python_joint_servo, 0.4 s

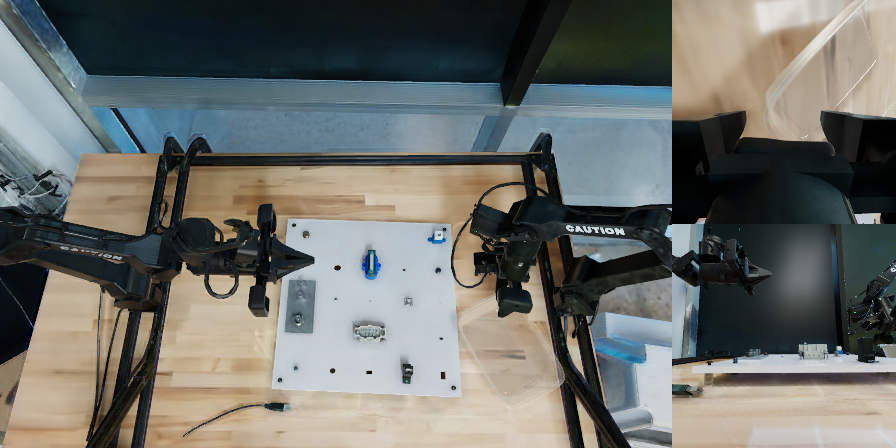R joints -31 72 31 -58 -28 -21, 149 2 53, 10 48 -87, 19 85 49, 68. Camera 482 281 1044, 1 -42 -91, -100 0 -2
arm.servo_j([-0.546, 1.265, 0.539, -1.004, -0.482, -0.375])
arm.gripper.move(0.068)

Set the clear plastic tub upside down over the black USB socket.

arm.servo_j([-0.527, 1.282, 0.520, -0.956, -0.485, -0.343])
arm.gripper.move(0.028)
